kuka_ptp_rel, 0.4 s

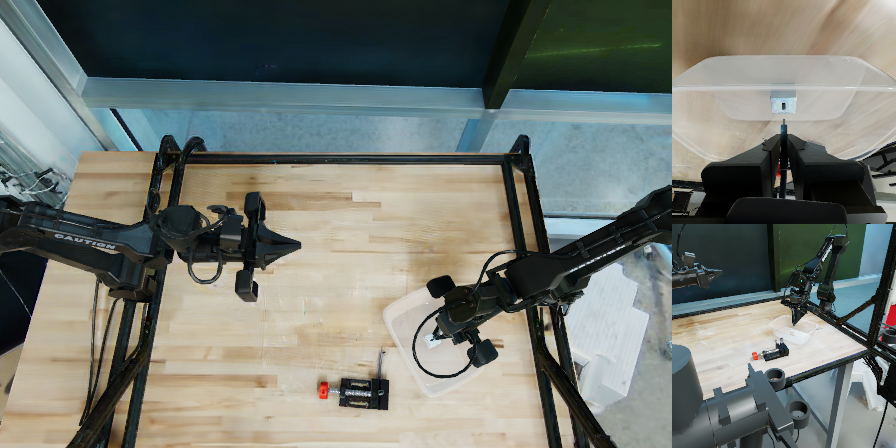R joints 19 70 28 -17 -3 -6, 257 101 69, 48 23 -85, -44 90 0, 6. Camera 472 304 1032, 0 -43 -90, -100 0 0

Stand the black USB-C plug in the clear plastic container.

PTP_REL {A1 -0.18, A2 1.08, A3 -1.10, A4 2.16, A5 -0.09, A6 -0.15}
GRIP(0.0)
